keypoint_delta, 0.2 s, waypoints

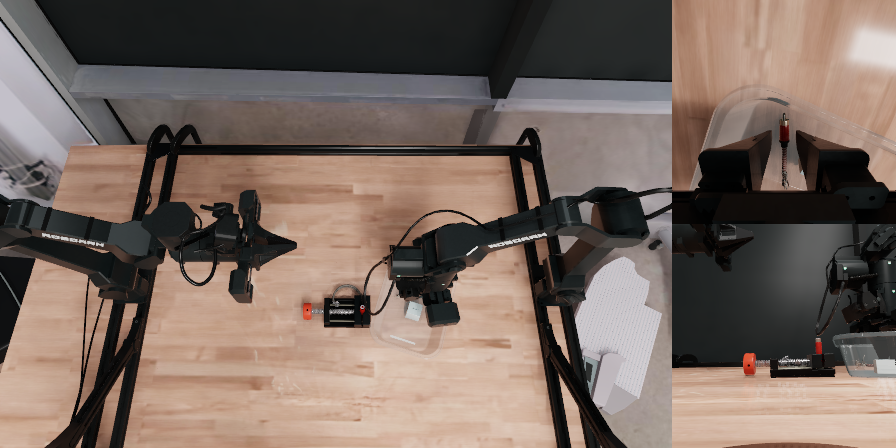R 195 990 312, -1 100 -1, 12 -1 -99, 24. Camera 1016, -1 90 43, 100 1 0

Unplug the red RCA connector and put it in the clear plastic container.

R500474500499500504500500496
